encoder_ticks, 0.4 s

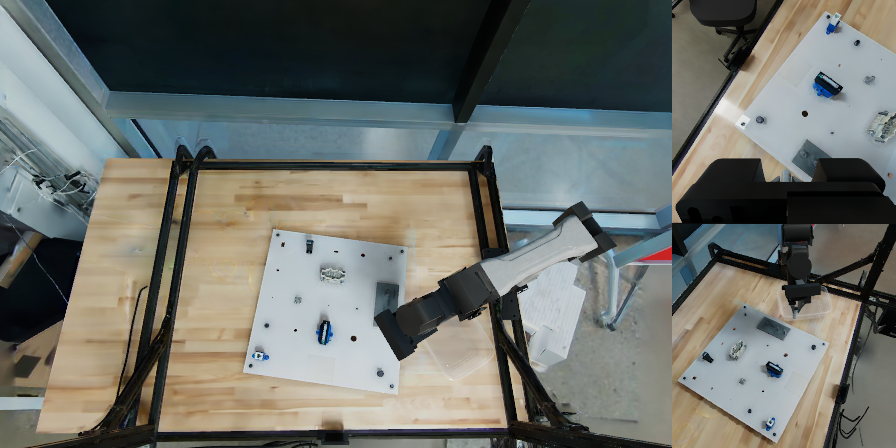R joints 25 86 72 -48 -2 -4, 297 139 151, 41 22 -89, 48 -88 0, 13. Camera 482 261 1052, -3 -39 -92, -100 1 3
2327,3029,2865,1500,2026,2006,13

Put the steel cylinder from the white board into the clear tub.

2379,2876,2742,1465,2019,1991,0
